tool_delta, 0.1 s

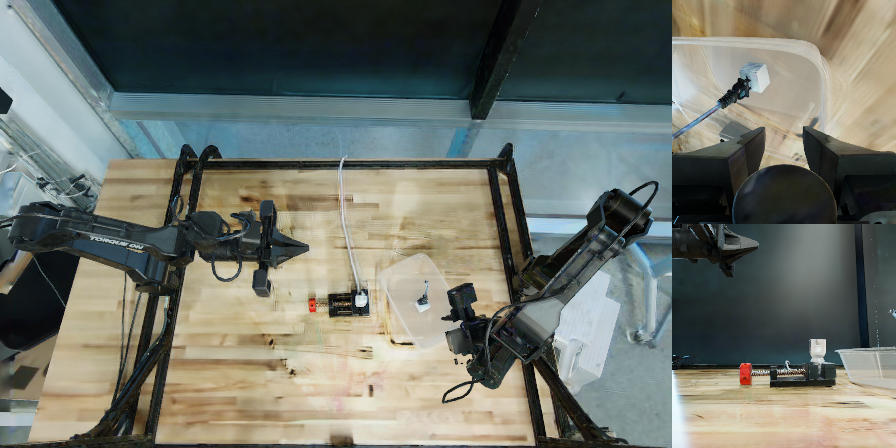R 246 928 185, -45 85 27, 27 42 -87, 30. Camera 1018, -1 90 43, 100 1 0

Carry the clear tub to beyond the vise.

R495511493506506493501
